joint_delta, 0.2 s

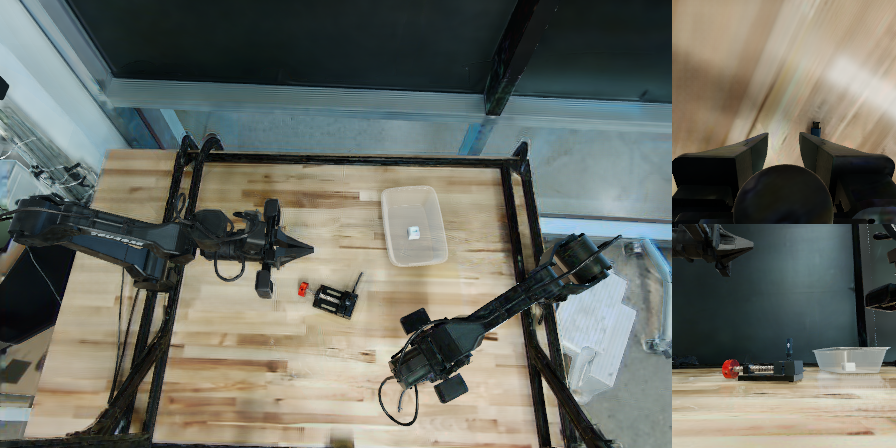R joints 31 107 71 -54 1 5, 279 168 49, 0 -1 -100, -45 89 -1, 28. Camera 471 300 1057, 2 -41 -91, -100 -3 -1

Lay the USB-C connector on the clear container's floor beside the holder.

R499505507497495500502
